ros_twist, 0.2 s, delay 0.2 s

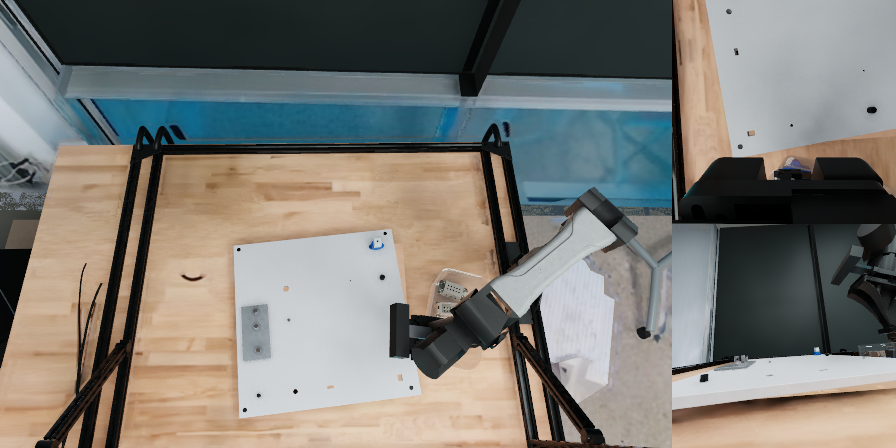R 240 162 113, 34 -5 -94, -7 -100 3, 11. Camera 446 308 1057, -2 -40 -92, -100 1 1

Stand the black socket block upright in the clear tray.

twist: {linear: {x: -0.091, y: -0.048, z: -0.006}, angular: {x: 0.01, y: -0.01, z: -0.13}}
gripper: {position: 0.000}
